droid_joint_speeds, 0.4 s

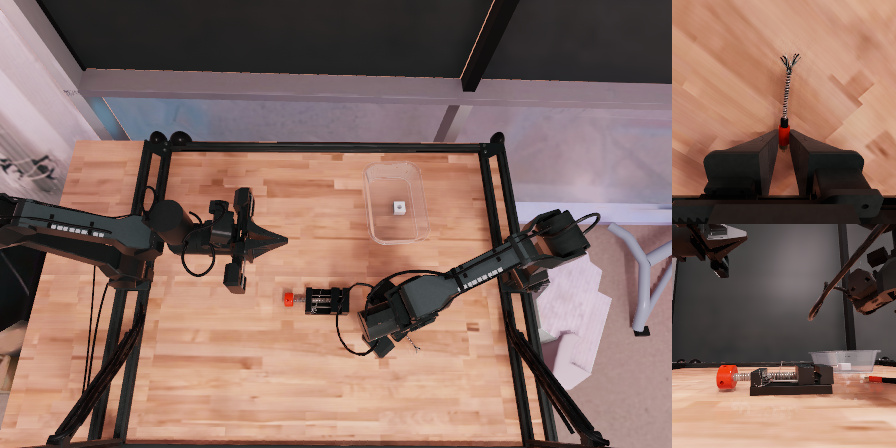R joints 21 104 68 -54 1 70, 294 110 36, 0 -2 -100, 76 65 -1, 10. Camera 478 299 1037, -4 -40 -92, -100 1 4

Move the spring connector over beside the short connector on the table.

[-0.31, -0.04, -0.15, 0.11, 0.00, -0.67, 1.00]
